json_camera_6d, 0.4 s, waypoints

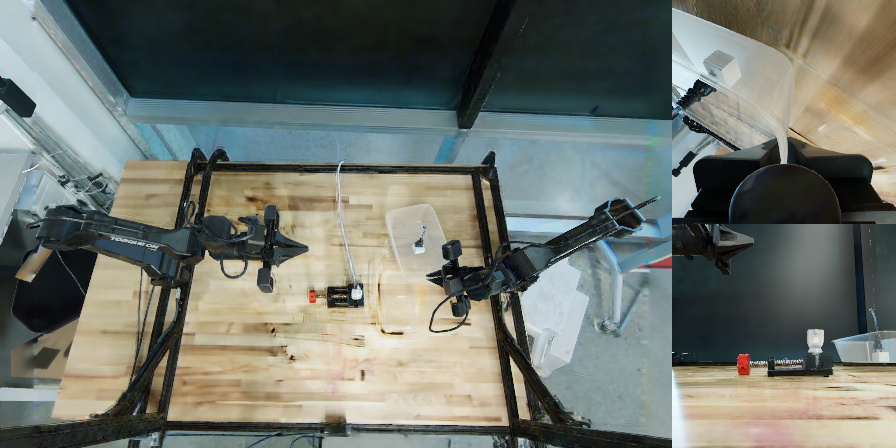R 253 141 994, -72 6 69, 19 97 11, 5. Camera 1036, 1 -41 -91
{"arm": {"position": [0.253, 0.141, 0.994], "rotation": [0.666, -0.213, 0.715, 0.192, 0.975, 0.112], "gripper": 0.005}}

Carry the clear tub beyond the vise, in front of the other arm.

{"arm": {"position": [0.236, 0.132, 0.956], "rotation": [0.656, -0.203, 0.727, 0.183, 0.977, 0.107], "gripper": 0.000}}
